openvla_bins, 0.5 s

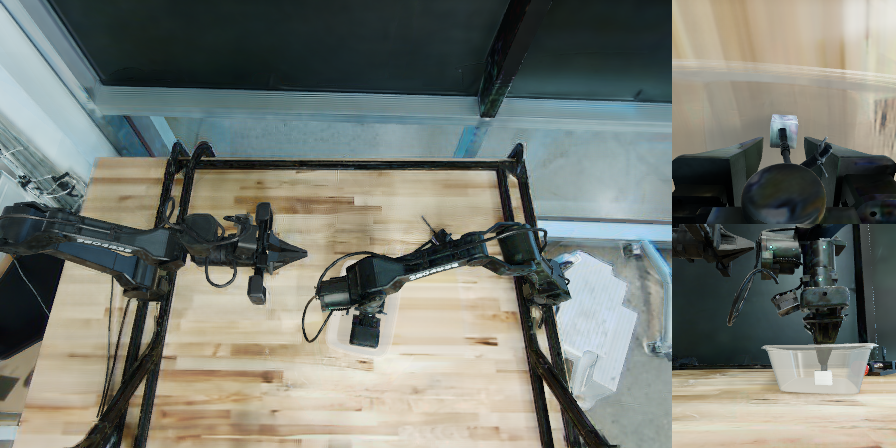R 73 201 1013, 1 43 90, -15 89 -42, 37. Camera 1048, -1 -43 -90

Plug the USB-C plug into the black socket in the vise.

129 131 133 128 127 128 0
